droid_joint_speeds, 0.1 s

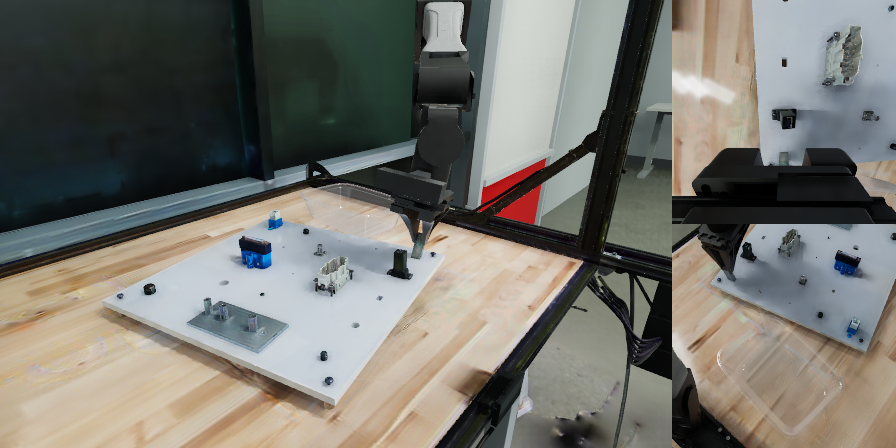R joints 32 108 82 -60 9 18, 281 159 68, 14 -9 -99, 22 -97 12, 13. Camera 853 492 345, -69 -63 -36, -68 74 0

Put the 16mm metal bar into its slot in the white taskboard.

[-0.17, 0.21, 0.25, -0.19, -0.25, -0.17, 1.00]
